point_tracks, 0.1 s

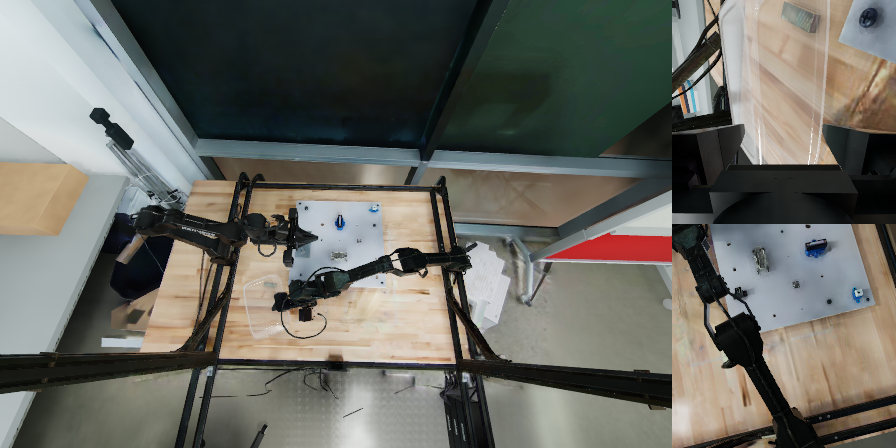R -195 305 938, -77 49 41, 55 18 81, 79. Camera 1029, 1 -43 -90
0: (306.3, 295.1, 0.889)
1: (272.5, 308.6, 0.898)
2: (292.1, 306.3, 0.979)

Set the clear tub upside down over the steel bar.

0: (308.6, 295.2, 0.884)
1: (275.4, 308.8, 0.899)
2: (295.8, 306.1, 0.978)
